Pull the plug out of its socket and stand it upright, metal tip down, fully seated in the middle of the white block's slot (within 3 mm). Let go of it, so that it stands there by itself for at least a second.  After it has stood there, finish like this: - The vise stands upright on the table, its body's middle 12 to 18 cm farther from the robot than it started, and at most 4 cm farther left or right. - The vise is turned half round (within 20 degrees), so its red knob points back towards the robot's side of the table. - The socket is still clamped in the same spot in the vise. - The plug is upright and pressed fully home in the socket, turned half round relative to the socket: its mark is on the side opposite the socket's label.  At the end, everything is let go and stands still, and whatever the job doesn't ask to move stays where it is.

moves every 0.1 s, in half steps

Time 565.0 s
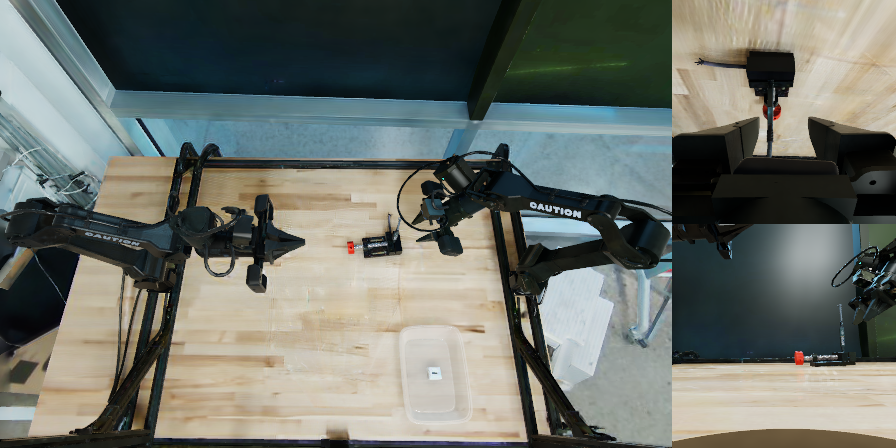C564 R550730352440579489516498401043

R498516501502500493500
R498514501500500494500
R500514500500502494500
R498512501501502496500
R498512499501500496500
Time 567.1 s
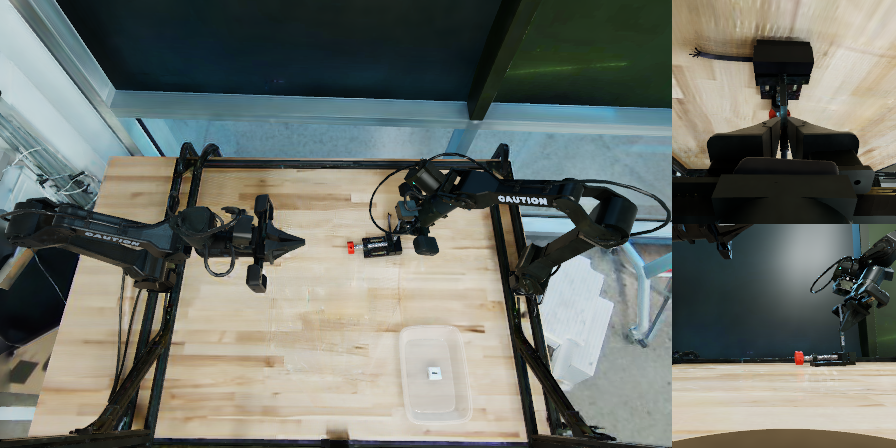C564 R539735354445583489516498401006

R500500500500500500495
R500500500500500500495
R498490501
R496482499
R494470500
R494464500
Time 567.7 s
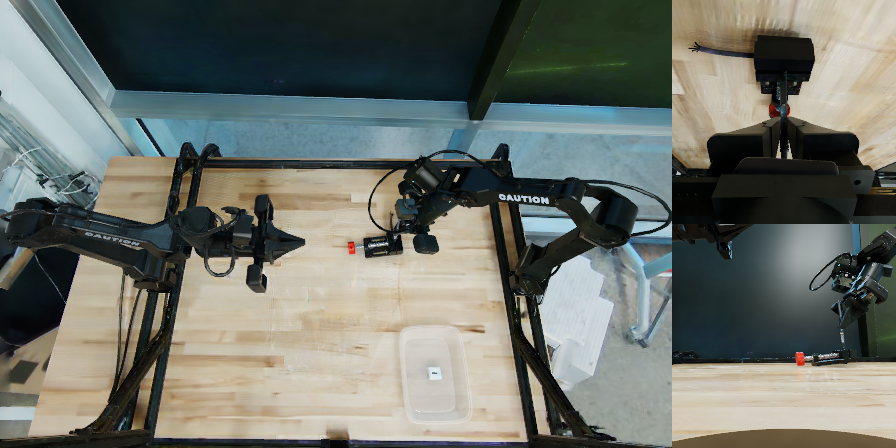C564 R538732354446584489516497401006

R496474501
R498490501
hold
hold
R508498470
R513498441500502500495
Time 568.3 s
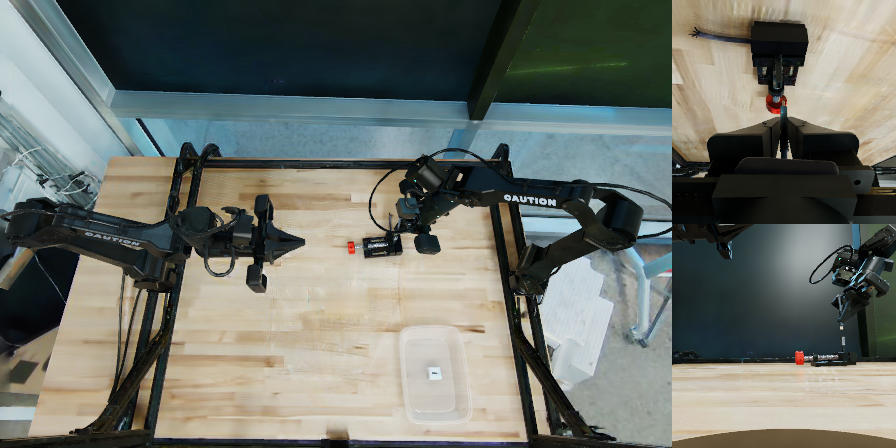C564 R539729351446583489516498401006

R520500427500504500495
R512502457
R512502457502504499496
R513498441
R520500427499504498496
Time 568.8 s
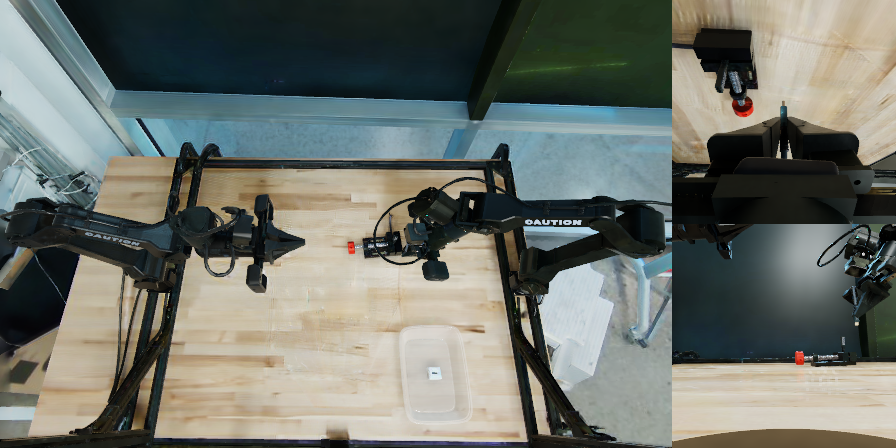C564 R542729336446584492513499401006

R514500456
R514500456
R516500443500504500495
R518500428
R512500457
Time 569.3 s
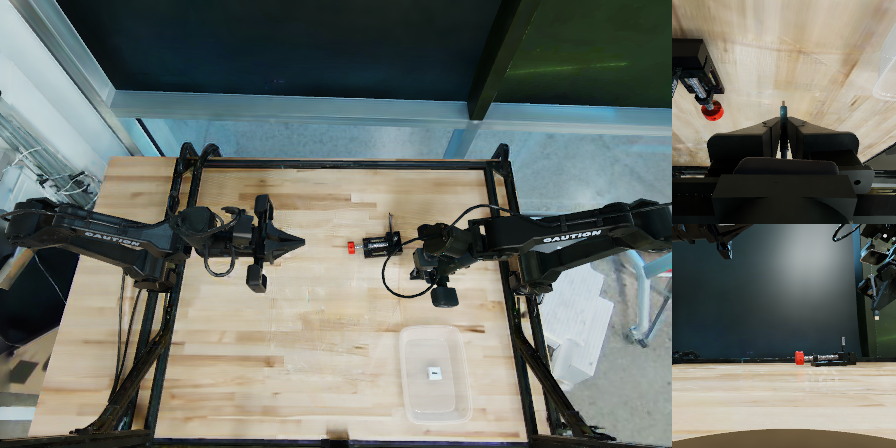C564 R546729322446584494510499401006

R512500457502502499496
R516500443502504499496
R520500427
R512500457500504500496
R512500457499504498496
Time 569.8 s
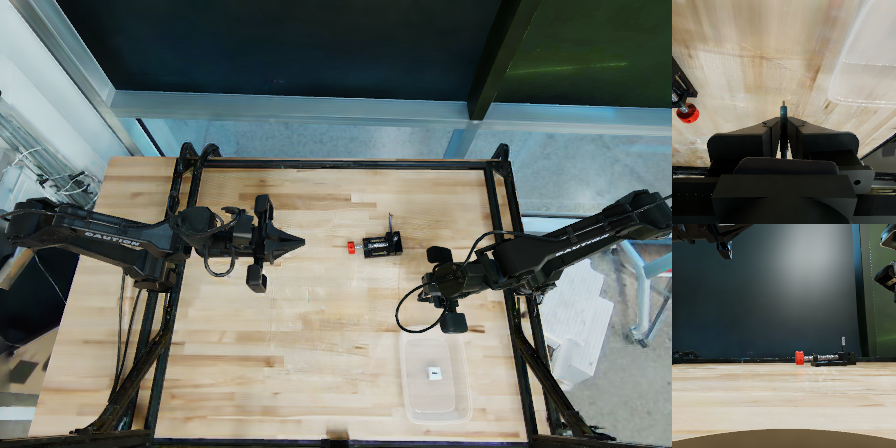C564 R549729310446584496509501400006

R515500445
R518500428500504500495
R512500457
R512500457500502500496
R514500443500504500496
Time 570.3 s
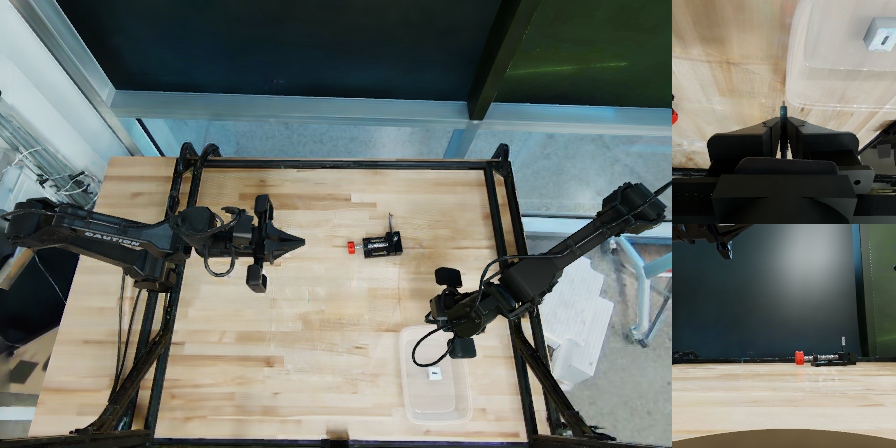C564 R553729296447585498506501400006

R518500428
R511500455
R511502455500504500496
R515504441
R518504430499504498496
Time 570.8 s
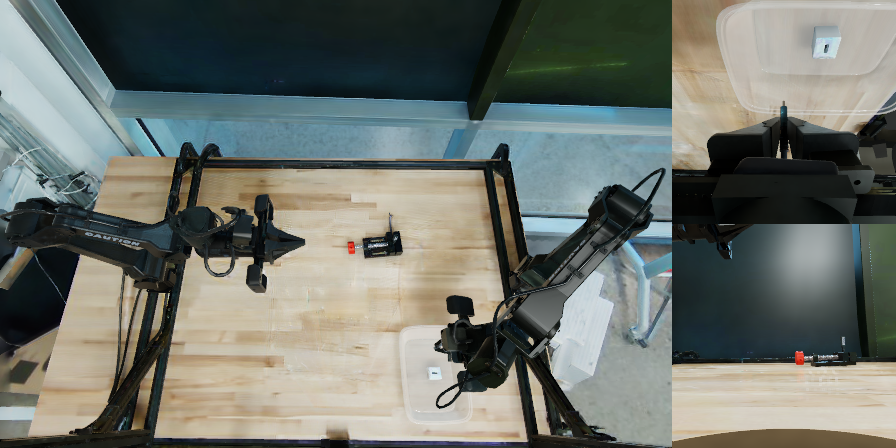C564 R557730282446584500503502400006

R513522448
R509538468
R506542479500502500496
R502526487
R501522496
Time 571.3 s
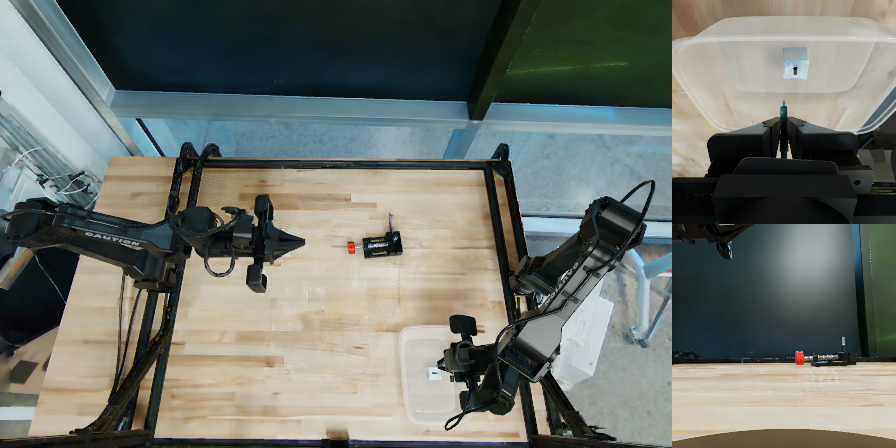C564 R558737275447585500502501400006

R500522500
R502524501
R501518502
R500514500
R500512500
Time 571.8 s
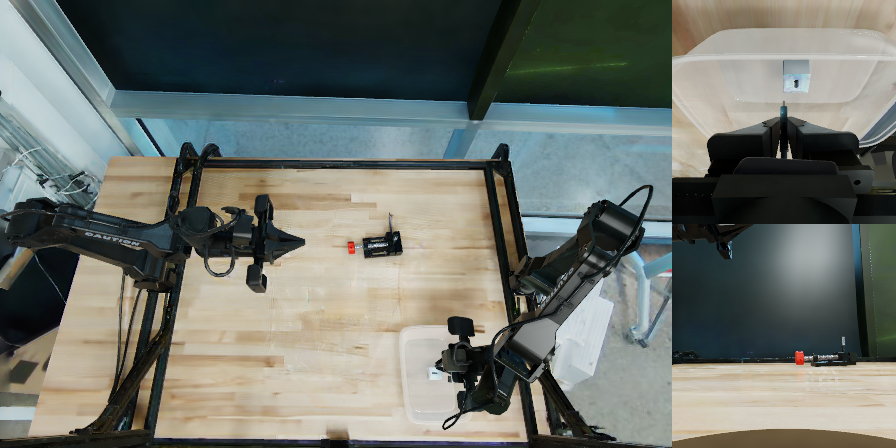C564 R558741275447585500502501400006

R500512500
R500514500
R500512500
R501508502
hold
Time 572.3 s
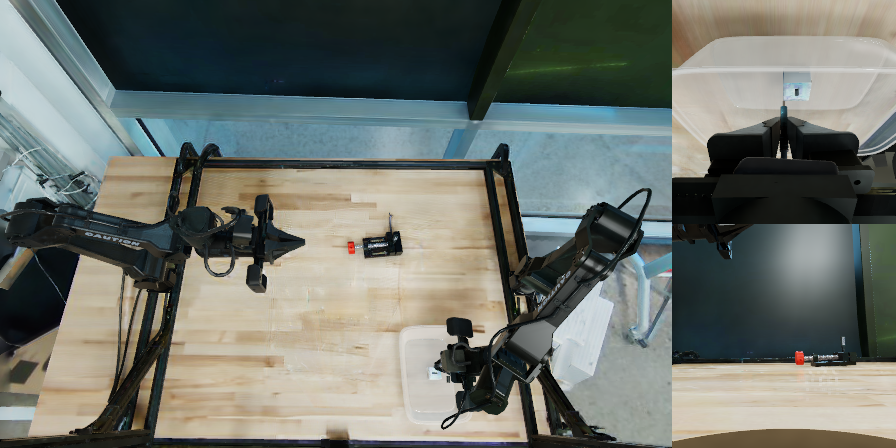C564 R558744275447585500502501400006

hold
hold
R501502496
R501504491
R501504489
R501504489
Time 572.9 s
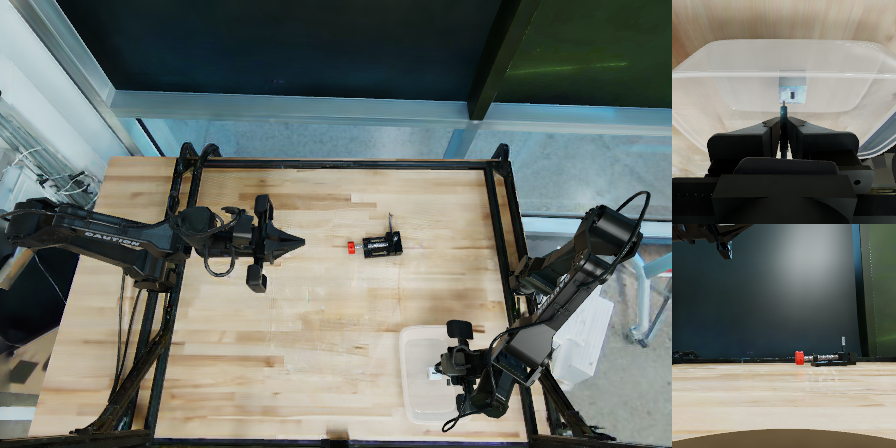C564 R559744274447585501502502400006

R500502487
R501500491
hold
hold
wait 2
R498504501
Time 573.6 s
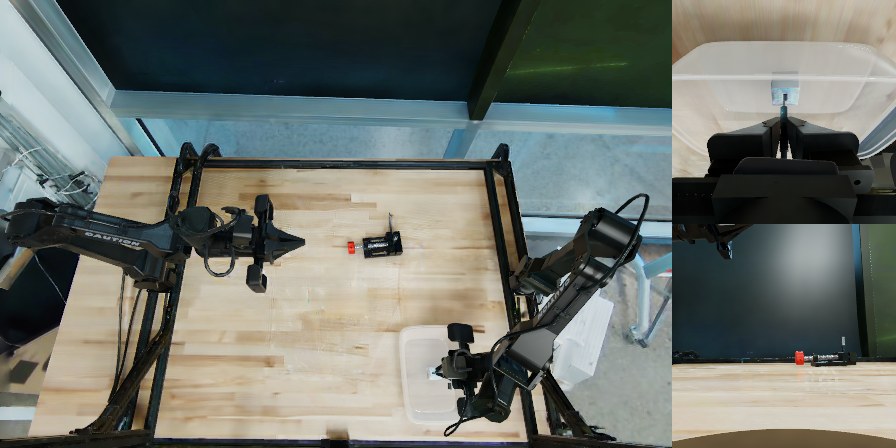C564 R559745272447585500502502400006

R498508499
R499512498
R501512498
R500512500
R500510500
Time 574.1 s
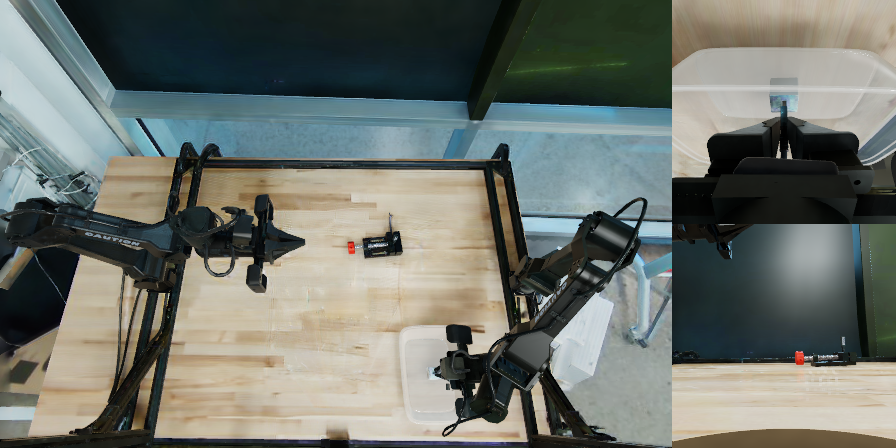C564 R559747272447585501502502400006

R500510500
R501512502
R500508500
hold
hold
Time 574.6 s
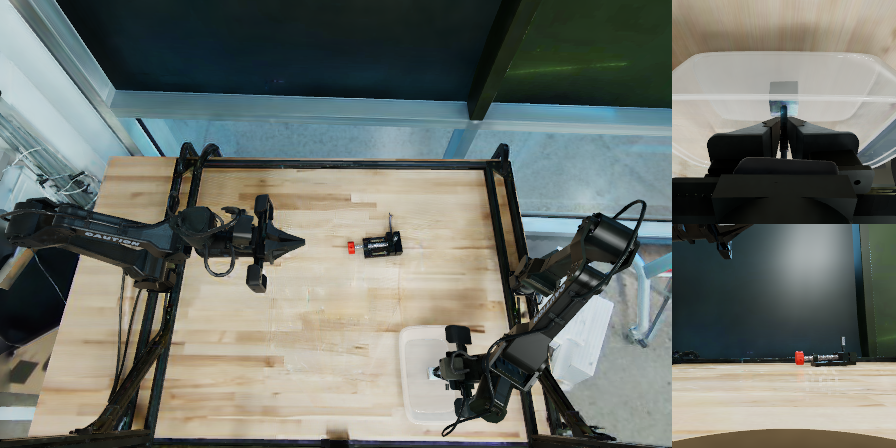C564 R559748272446584500502502400006

R502504501
R501502502502498499524
R502502501502498499524
R501502502499500498518
hold
hold
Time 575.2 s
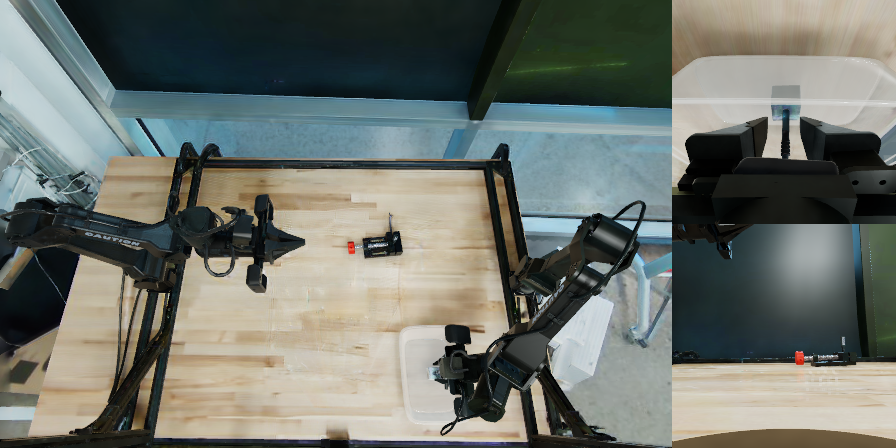C564 R559749272447585501502502400028

hold
hold
R504454499500500500505
R506408500500500500505
R501394518501500496509
R495406539500498494507
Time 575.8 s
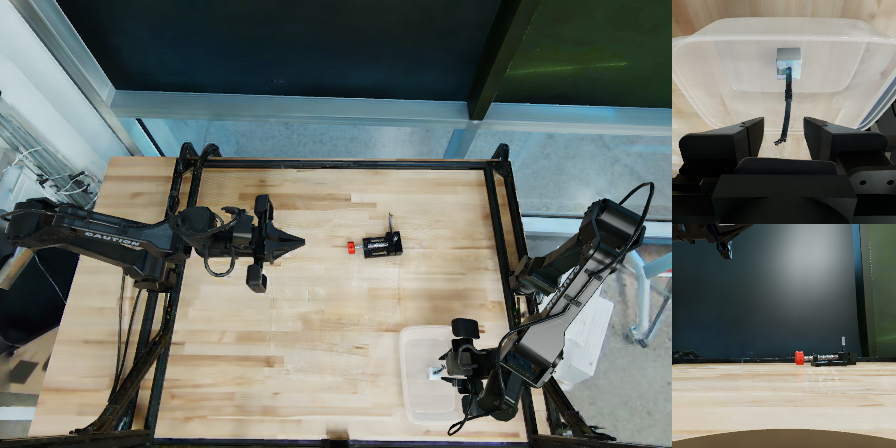C564 R559733274448586501502502400036

R484446572500498485510
R477480597500496479507
R473500609501496477510
R470500607501496477506
R470500607501496477509
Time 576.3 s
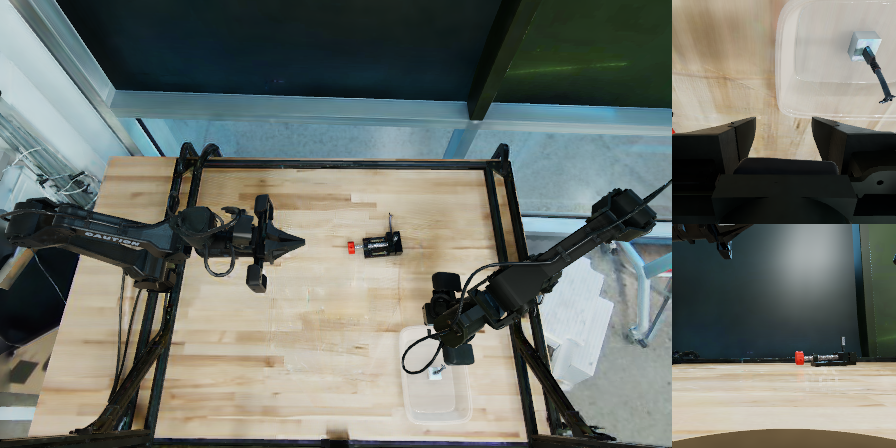C564 R553728298464593499505501400051

R470500606499496477507
R470502607499496477510
R472502607502496479507
R470500607502496479510
R470500607501496477507
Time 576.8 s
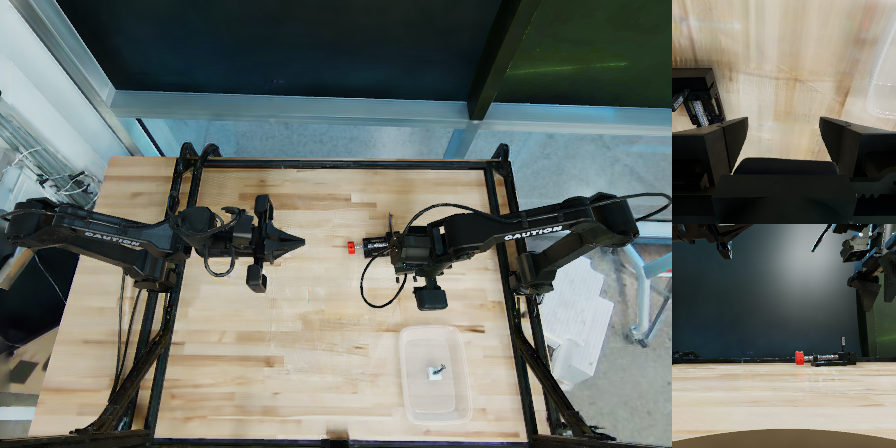C564 R545728325483599499508500400065

R470502607501496477509
R472502607501496477506
R470504606501496477510
R470506606501496475507
R470538572504496465505
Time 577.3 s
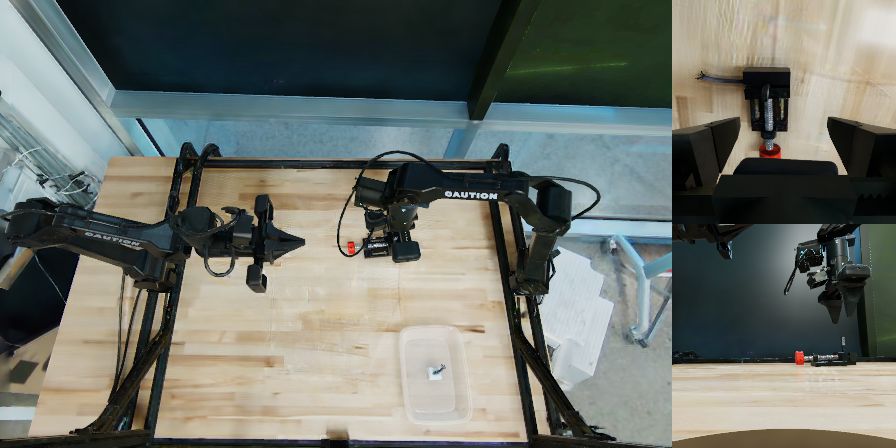C564 R537730350505600499511498401079

R471566540505498455500
R483550514503500470500
R493516504501502491500
hold
hold
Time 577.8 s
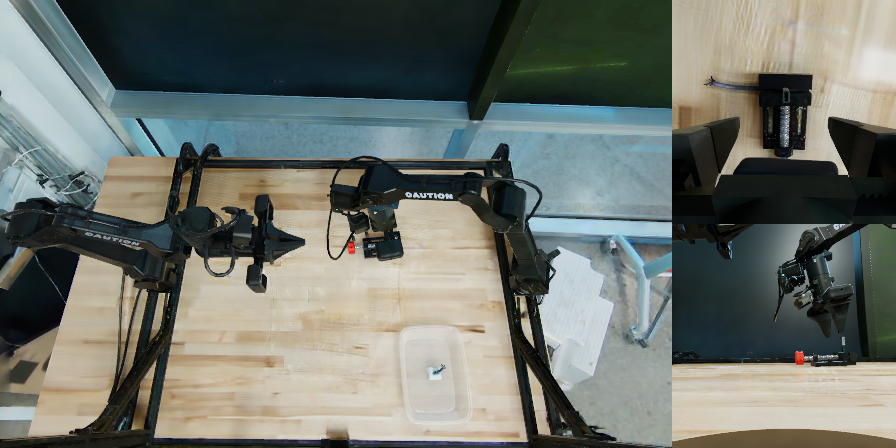C564 R534737354522598501511499401079

hold
hold
R502526501499500496500
R509552501500500494500
R511562501500500494500
R508554500500500494500
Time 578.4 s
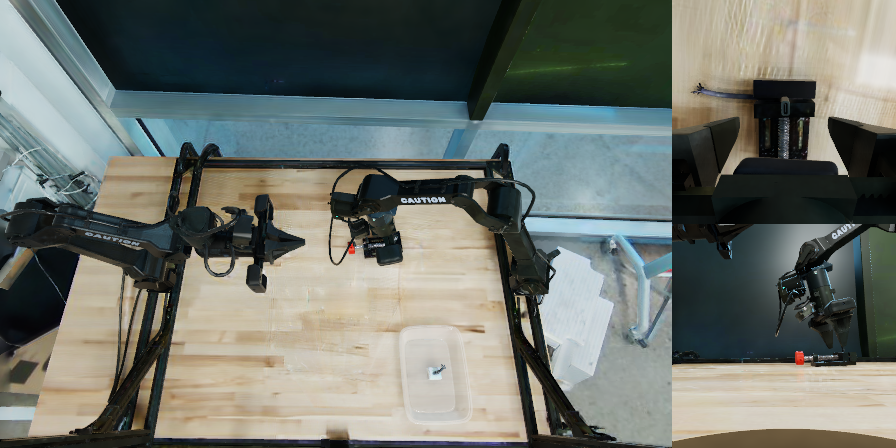C564 R536746354525597501511498401079

R504536499
R506530500
R504528501
R506526500
R502514501
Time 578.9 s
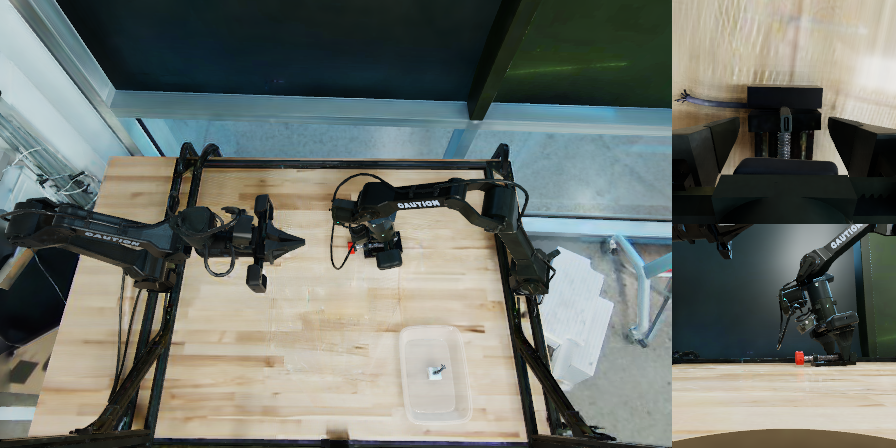C564 R537753354525597501511498401079

R502508499
R502508499
R500506500501500498465
R500504500501500498465
R501502502500500500476
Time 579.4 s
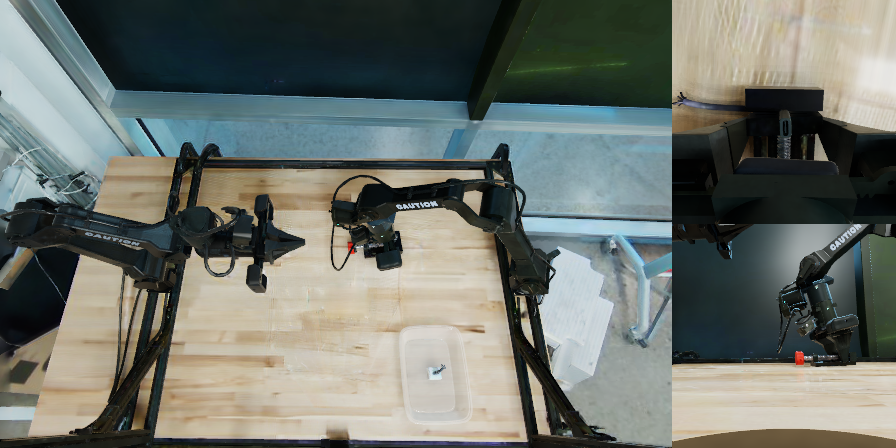C564 R537754354526596502511498401059

R500500500500500500486
R501500498500500500486
R499500498500500500486
R498488501
R496476501
R496482499
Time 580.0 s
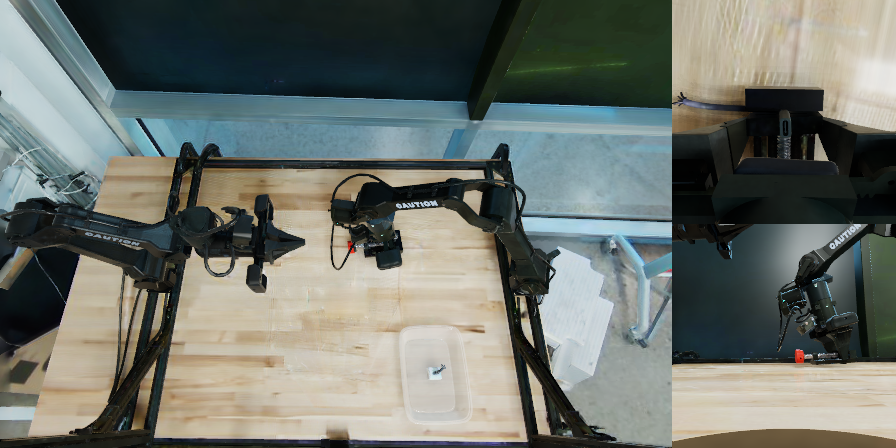C564 R537752354527596501511498401059

R498492499
R498496501
hold
hold
hold
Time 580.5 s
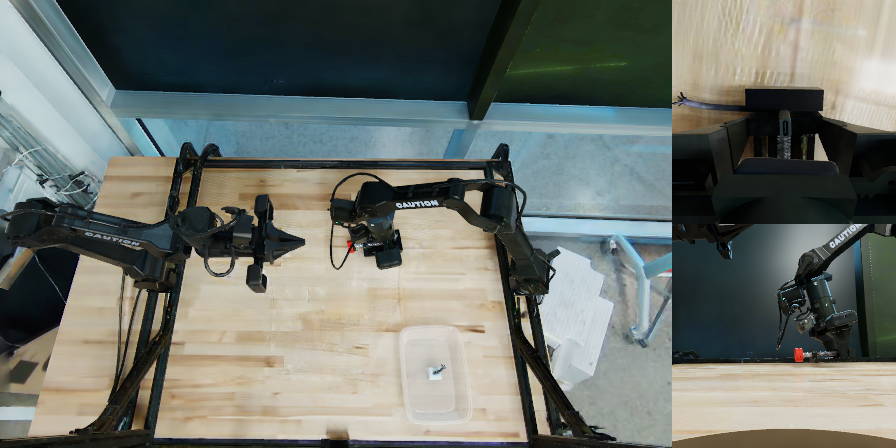C564 R537752354527596501512498401059

hold
R494498500500516500490
R489498499500530500490
R485500498500540500490
R482502497500544500490
R479500498500548500490
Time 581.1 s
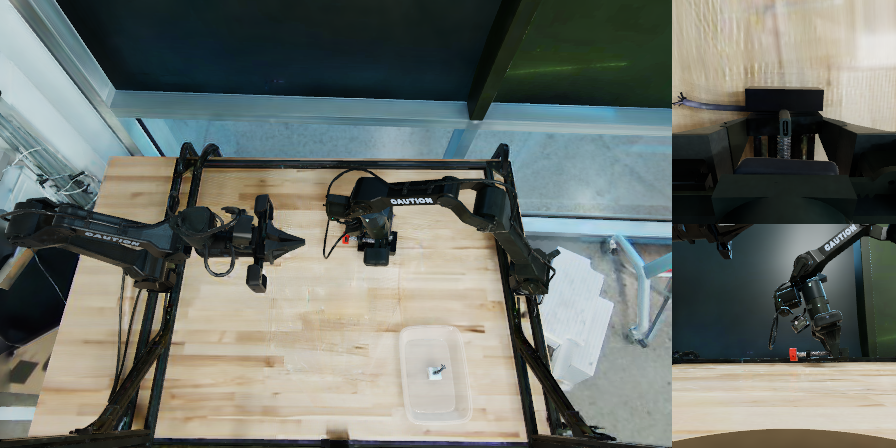C564 R533752354526596495483499401059

R476500497500550500490
R474500496500552500490
R469500495500556500490
R468500497499558498490
R466498498499560498490
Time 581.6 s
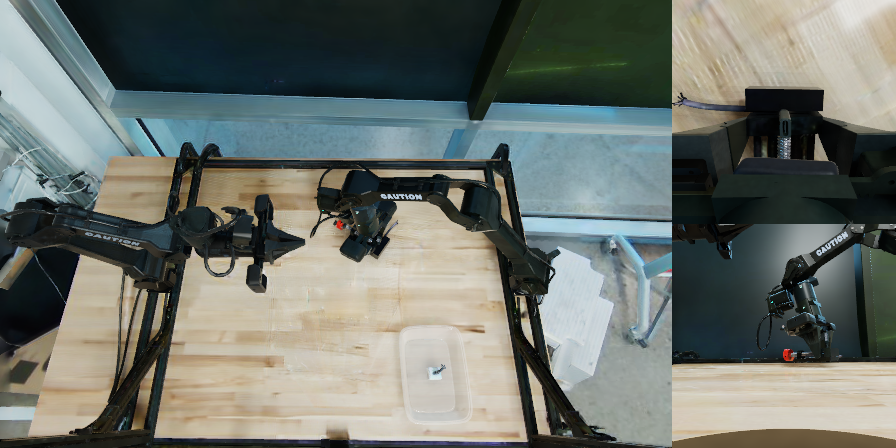C564 R526752353522596484439501420059

R465500496498562501490
R463500497498564501490
R463500497499566498490
R460498498499566498490
R459498496498566501490
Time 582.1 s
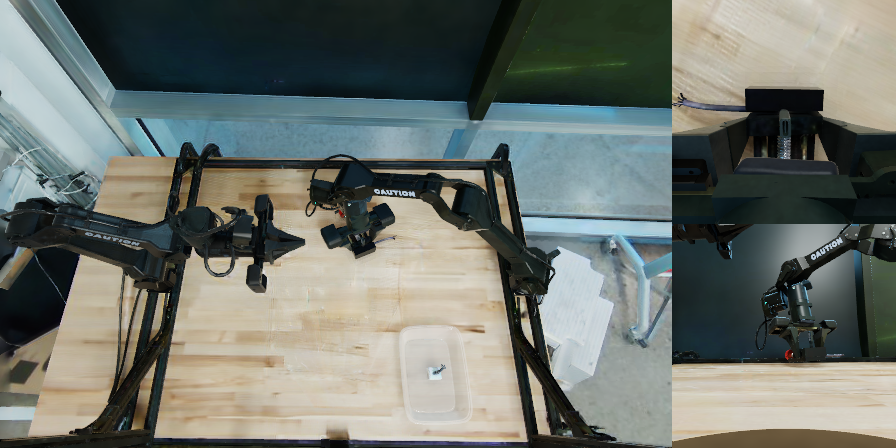C564 R517751352512596475406503465059

R459500496498566501490
R460500498498568501490
R460500498500568500490
R461498495498566499490
R459498496498566501490
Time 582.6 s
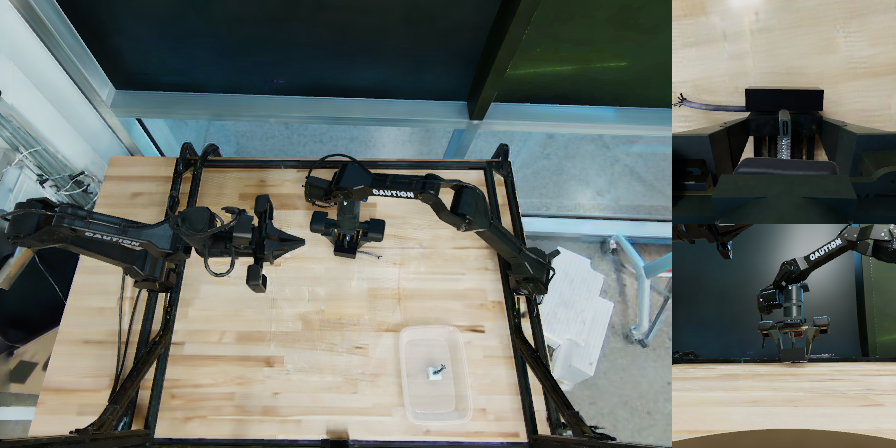C564 R507752352498596473403504523059

R460496498498566501490
R462500499498564501490
R462498499498562501490
R464498498499562502490
R466498498499560502490
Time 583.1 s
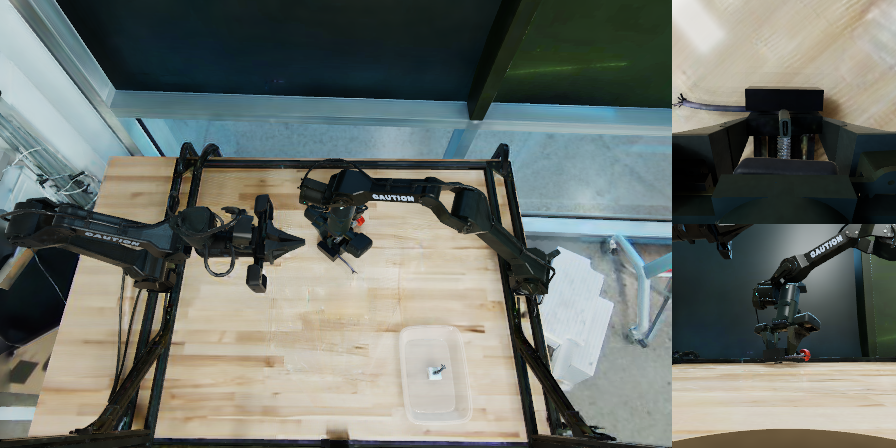C564 R498752351484596479429504570059

R470498497498556501490
R470498499498554501490
R473496500499552502490
R475498499501550502490
R477500499501546502490
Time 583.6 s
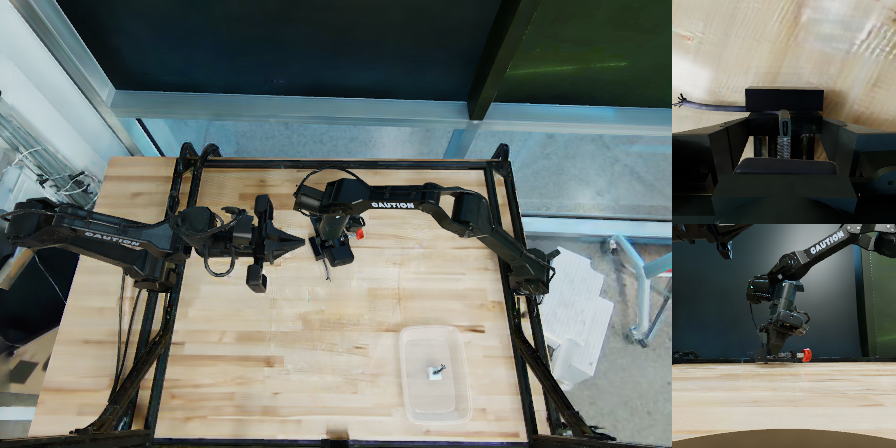C564 R491752351477597489467503594059

R481498500501542502490
R485498500499540502490
R492506500498524501490
R498512499500508500490
R500510500
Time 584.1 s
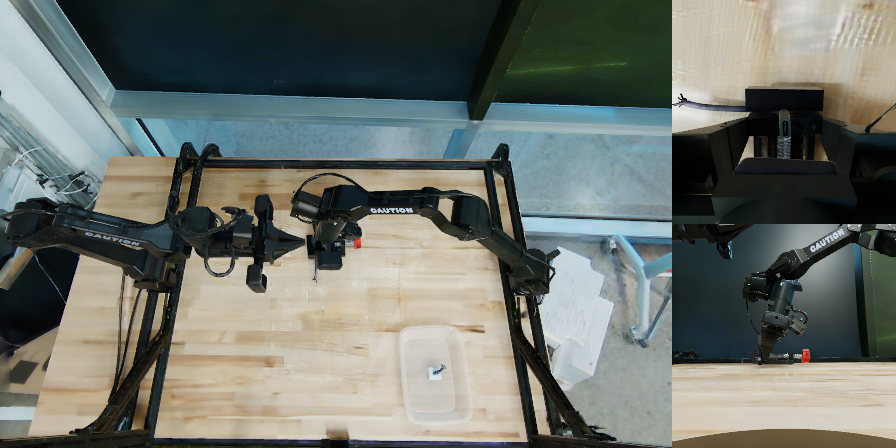C564 R489753351474597495488502599059

R500512500
R498508501
R500506500
R500504500
hold
hold
R502504499
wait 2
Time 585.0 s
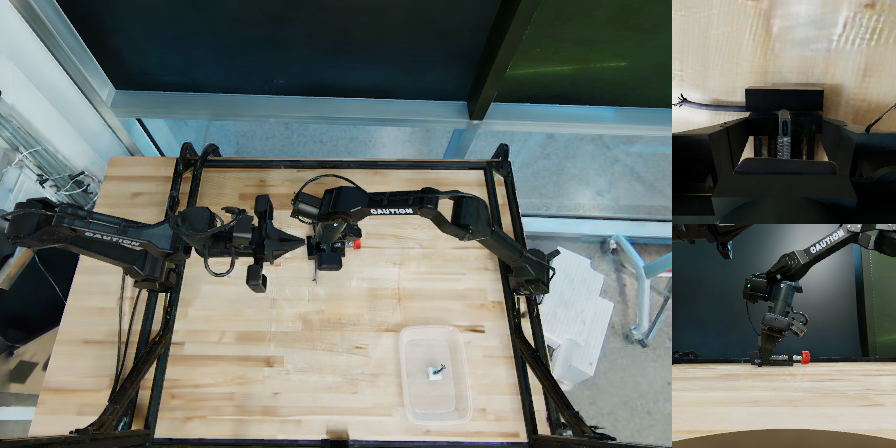C564 R489754351474596495488502599059

R500502500500500500522
R500502500500500500522
R500500500500500500517
hold
hold
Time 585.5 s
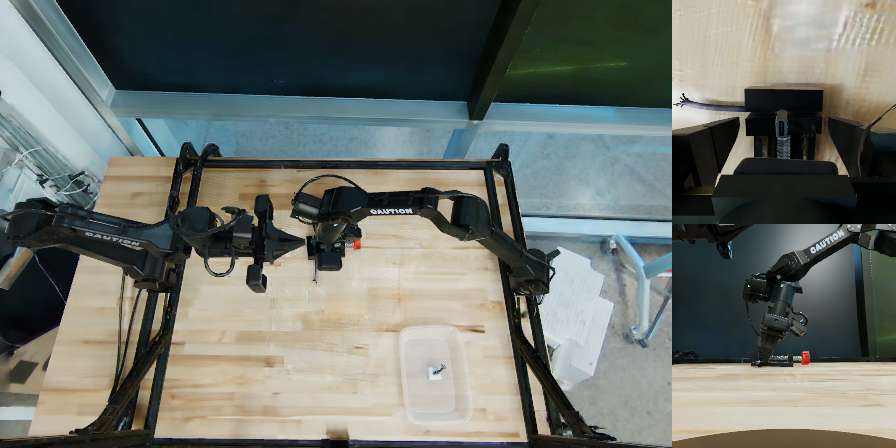C564 R489754351474596495488502599079

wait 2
R521458502500500508500
R541418504499498517500
R557406487506480519500
R565416467514462517500
R571442437526438511494
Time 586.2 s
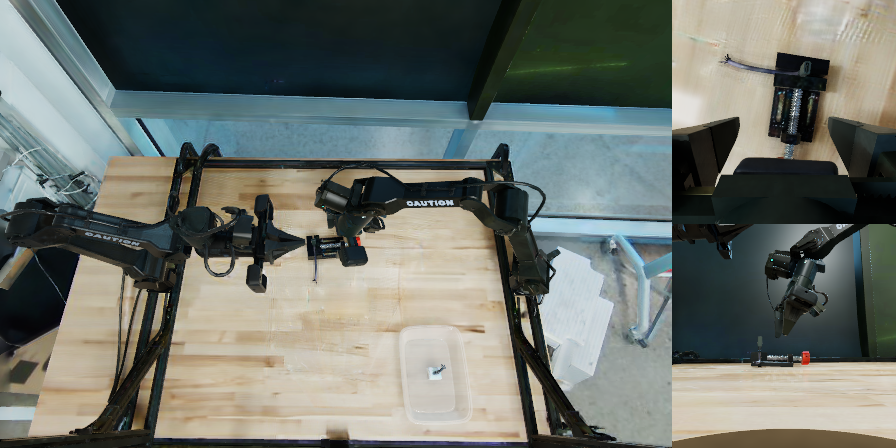C564 R501737347463593494471494595079

R570458422535424510494
R569466412538416509492
R570466416540416509495
R570466416540418507493
R570466416542418506495
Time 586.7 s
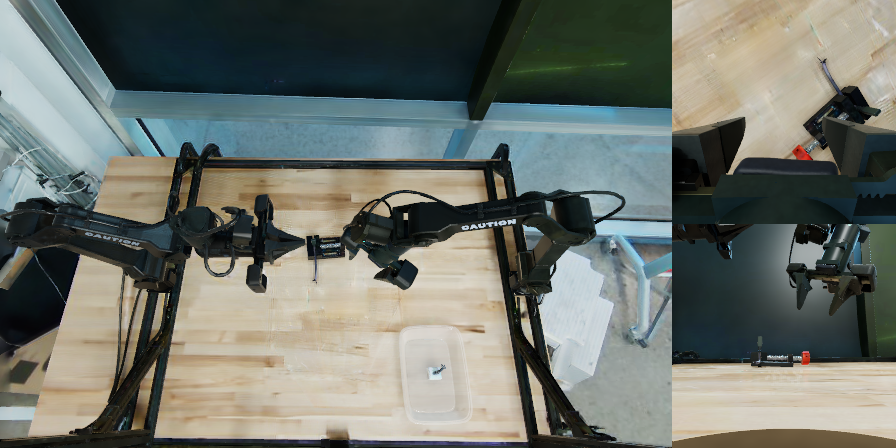C564 R518727326460591495418466546068

R572468415542418508493
R572472415542418508495
R572480413542420508493
R573488411542420508495
R574498413544420507493
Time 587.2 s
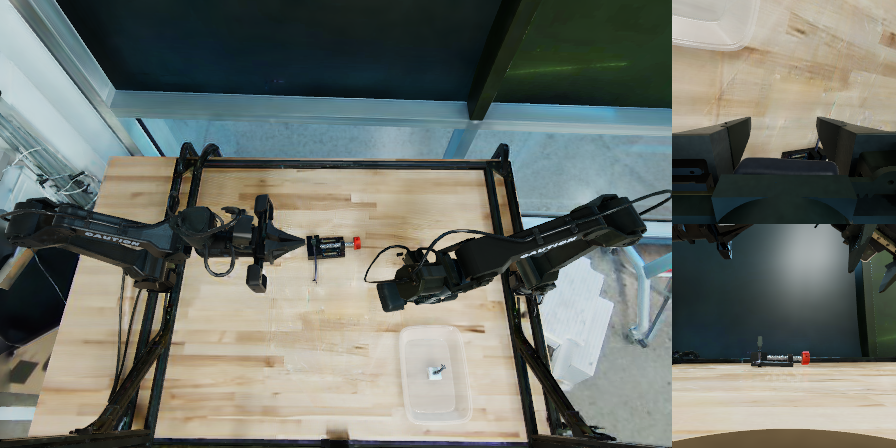C564 R534722307456590497413457476058

R573500411545420509500
R573502411545422509494
R571502411545424509500
R574504413547424509494
R574502413549424510500
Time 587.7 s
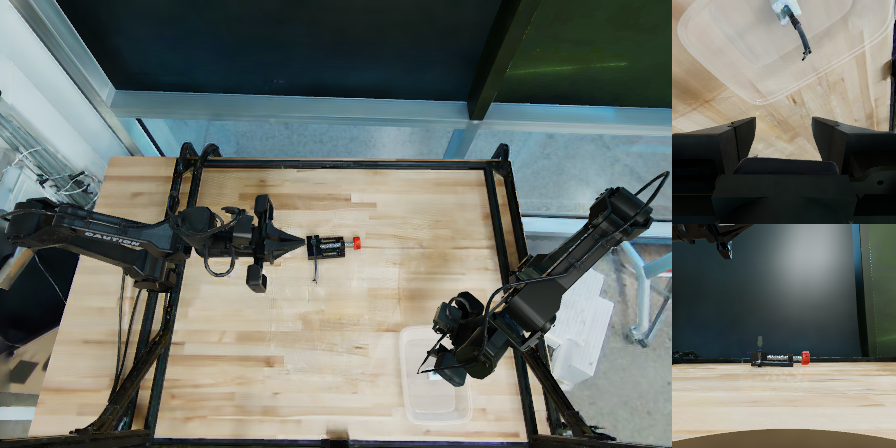C564 R554722282450587499463478410049

R563522424543434510494
R552544436538442507500
R529568466525464505500
R512578486514480504500
R504582499507490504500
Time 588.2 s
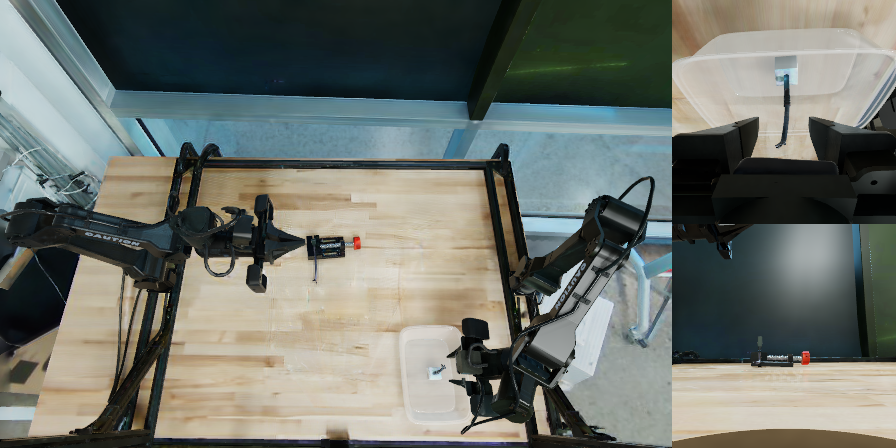C564 R563734273446584501498499400044

R504580499506490505500
R502548499503494503500
R500516500
hold
hold
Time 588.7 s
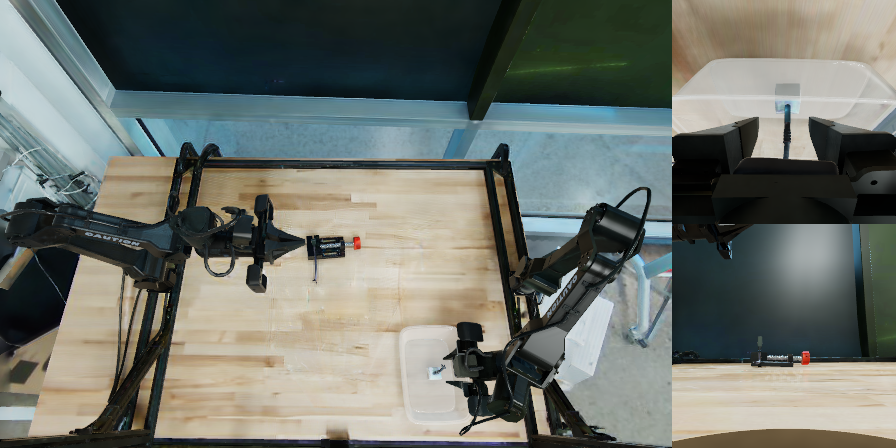C564 R564744273445583500503502400044

hold
R482512497500500500481
R469524495500500500481
R476522497500500500488
R487510498500500500494
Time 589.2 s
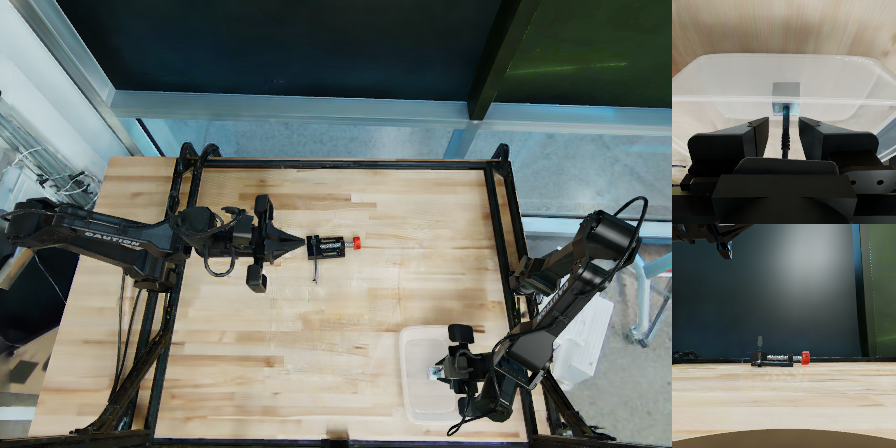C564 R560748272444583500503502400025

R491504499500500500495
R494502500500500500477
R498500499500498500479
R500500500500500500490
R500500500500500500495
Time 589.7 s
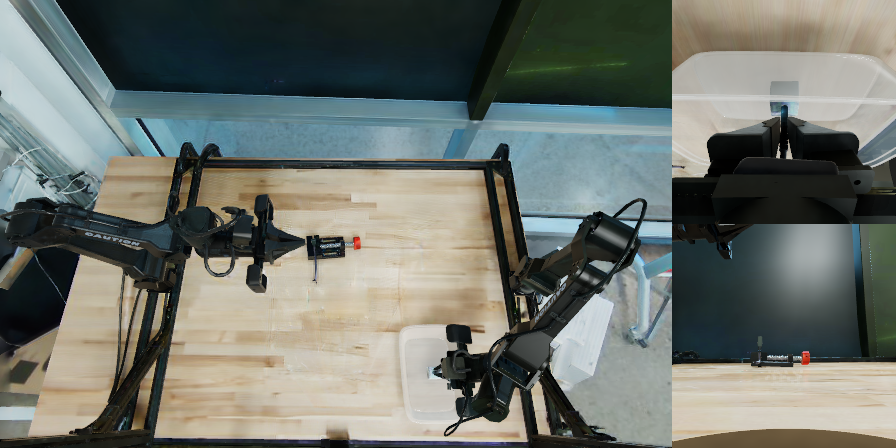C564 R559748272444583500503502400006

R500500500500500500495
R500500500500500500495
R500492500
R500484500
R498466501
R499452498
